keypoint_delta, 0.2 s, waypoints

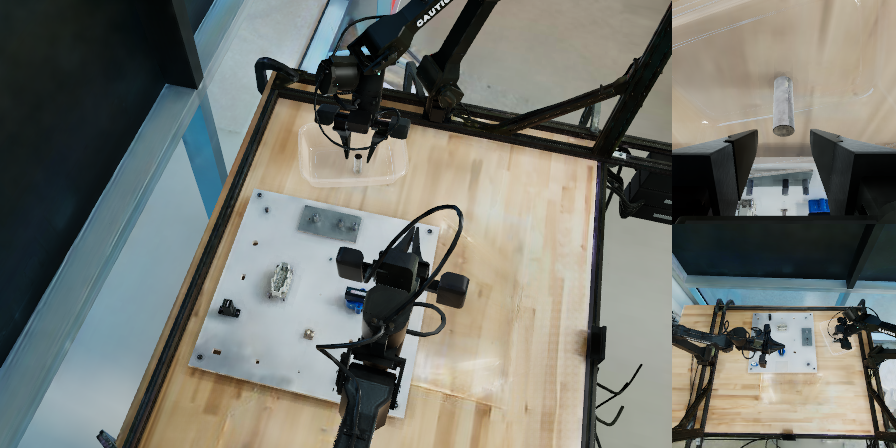R 44 1052 805, -12 86 -49, 97 0 -24, 39. Camera 1113, 0 85 52, 100 0 0

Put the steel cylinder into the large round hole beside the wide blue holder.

R501506500496500501504500498
